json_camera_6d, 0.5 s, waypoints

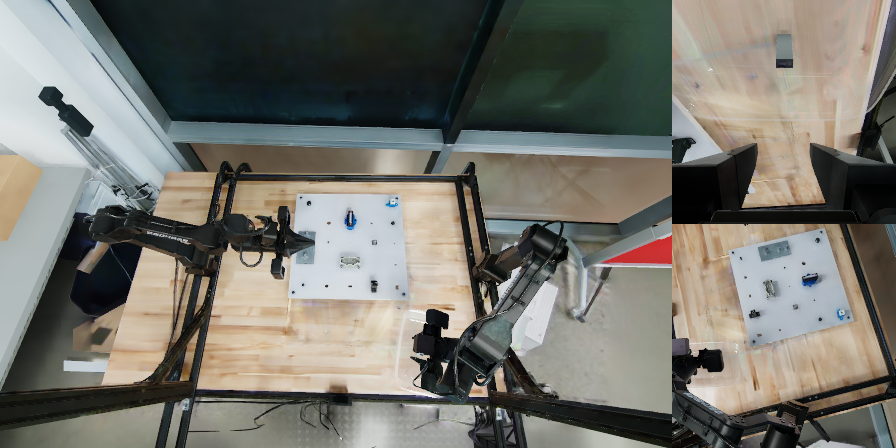R 211 330 821, -48 29 83, -20 89 -42, 43. Camera 1015, -2 -42 -91
{"arm": {"position": [0.211, 0.330, 0.821], "rotation": [0.857, 0.367, 0.363, -0.201, 0.885, -0.419], "gripper": 0.043}}

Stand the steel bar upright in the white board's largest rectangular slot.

{"arm": {"position": [0.252, 0.360, 0.862], "rotation": [0.871, 0.361, 0.332, -0.210, 0.886, -0.413], "gripper": 0.043}}
